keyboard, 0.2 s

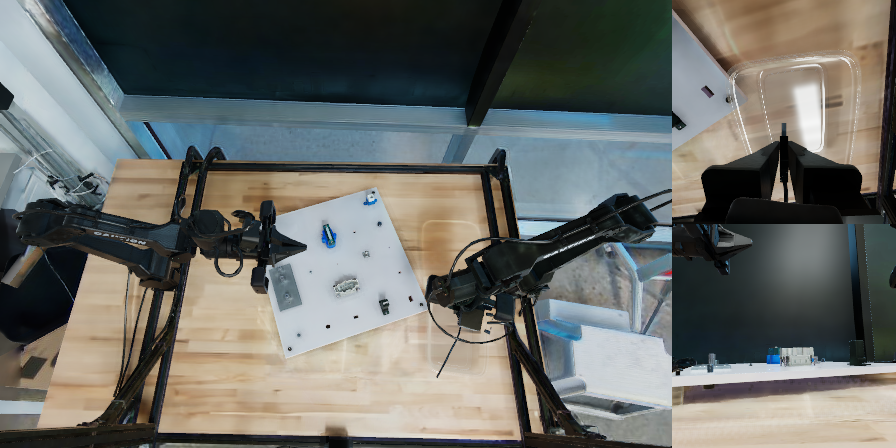R 286 926 214, -7 98 -16, 96 2 -27, 8. Camera 1039, 0 90 43, 100 0 0

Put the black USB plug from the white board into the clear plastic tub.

> d10 f6 s1 i3 q4 l2 x8
